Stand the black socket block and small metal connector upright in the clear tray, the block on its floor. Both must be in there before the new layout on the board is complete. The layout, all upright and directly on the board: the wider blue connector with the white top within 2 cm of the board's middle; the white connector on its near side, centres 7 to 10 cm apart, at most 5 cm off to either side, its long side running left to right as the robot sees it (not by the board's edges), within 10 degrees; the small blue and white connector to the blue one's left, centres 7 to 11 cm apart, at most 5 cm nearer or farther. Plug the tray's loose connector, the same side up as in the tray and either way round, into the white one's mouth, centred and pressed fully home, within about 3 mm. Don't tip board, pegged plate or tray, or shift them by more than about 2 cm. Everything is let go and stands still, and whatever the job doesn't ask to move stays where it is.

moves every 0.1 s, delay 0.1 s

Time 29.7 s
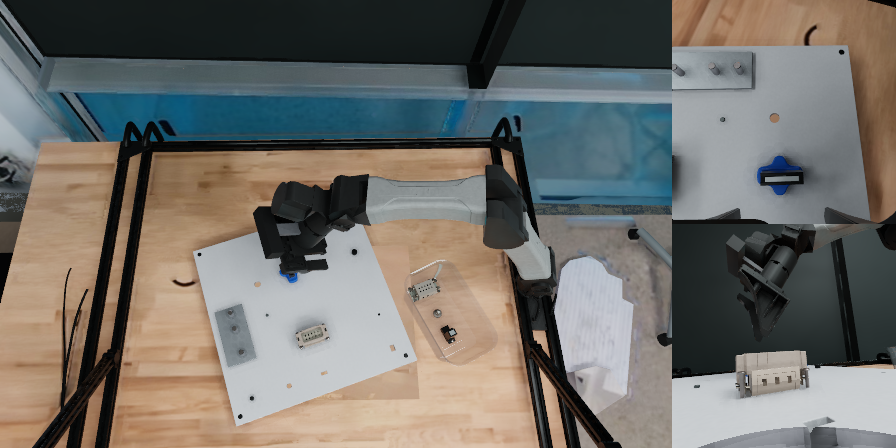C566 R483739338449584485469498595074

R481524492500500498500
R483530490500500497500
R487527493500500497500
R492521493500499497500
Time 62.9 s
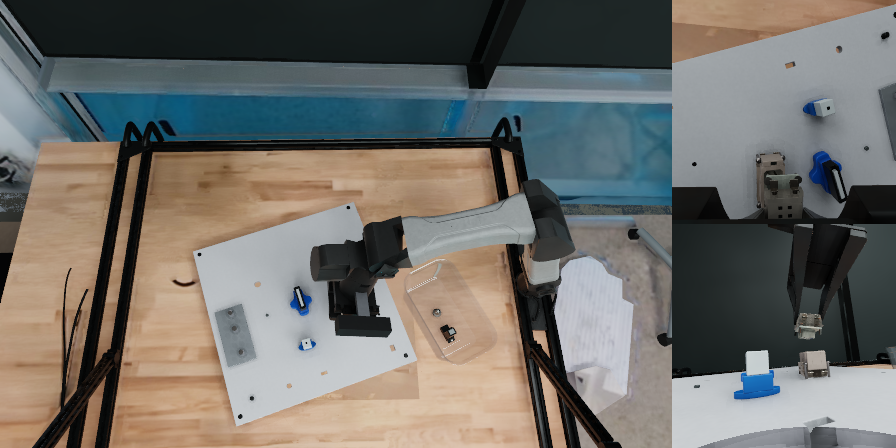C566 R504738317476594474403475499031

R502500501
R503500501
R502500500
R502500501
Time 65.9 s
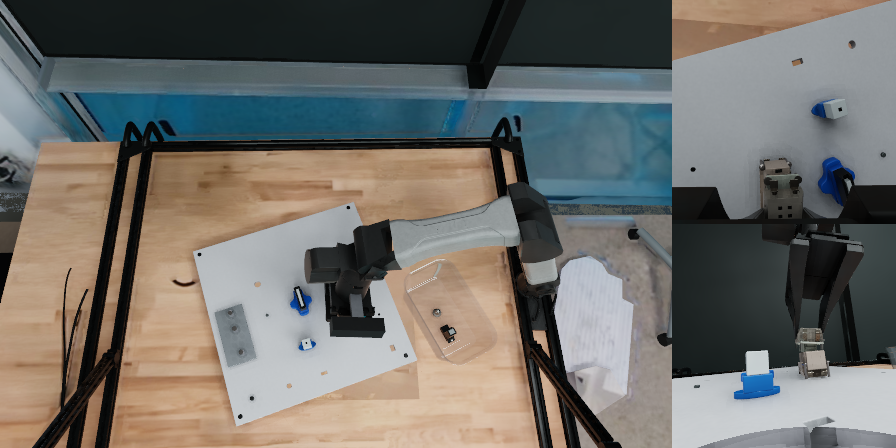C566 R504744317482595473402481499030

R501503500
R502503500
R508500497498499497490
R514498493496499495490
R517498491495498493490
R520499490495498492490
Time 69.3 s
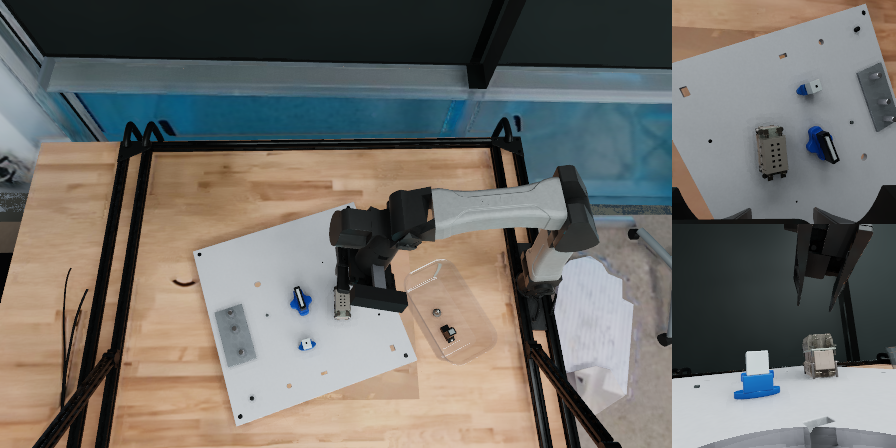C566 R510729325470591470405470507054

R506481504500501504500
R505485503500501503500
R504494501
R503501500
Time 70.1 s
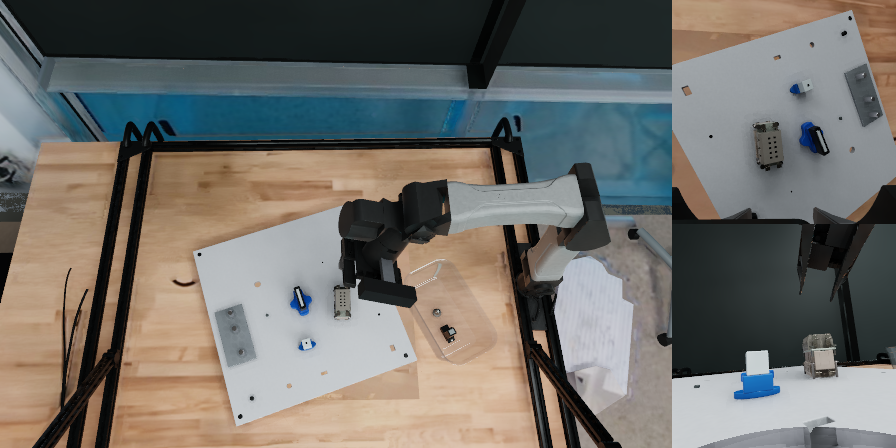C566 R511723326465589470406466508054

R499502500
R499502500
hold
hold
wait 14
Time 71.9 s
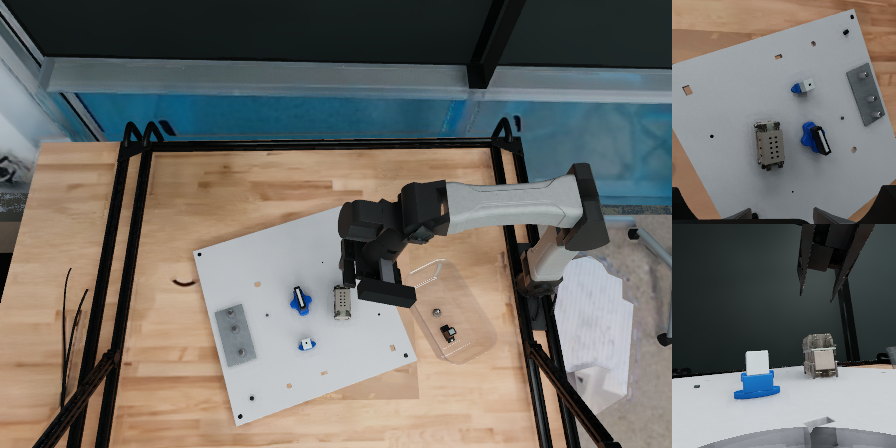C566 R511724326466589471406467508054

done
